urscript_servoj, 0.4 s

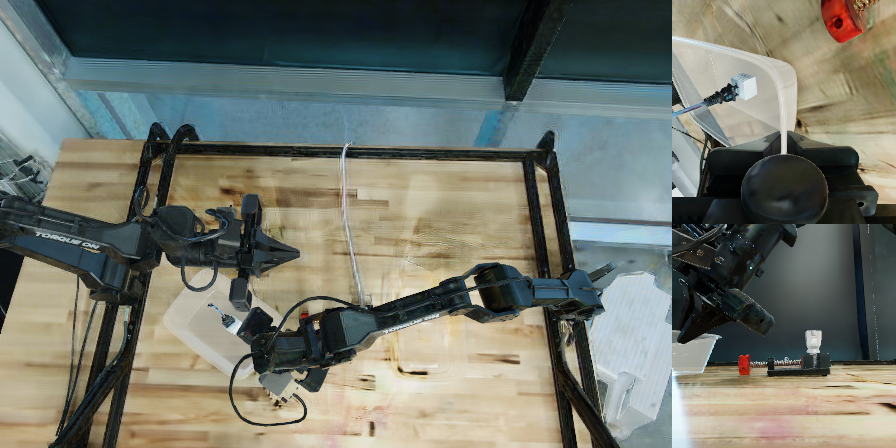R joints 16 142 121 -34 14 -52, 601 125 65, 60 -8 -80, -70 43 -57, 5. Camera 456 300 1024, 2 -42 -91, -100 -4 0
servoj([0.2733, 2.4832, 2.1154, -0.5976, 0.2391, -0.9045])
rq_move(238)

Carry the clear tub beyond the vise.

servoj([0.2748, 2.4889, 2.0957, -0.5708, 0.2398, -0.9037])
rq_move(255)
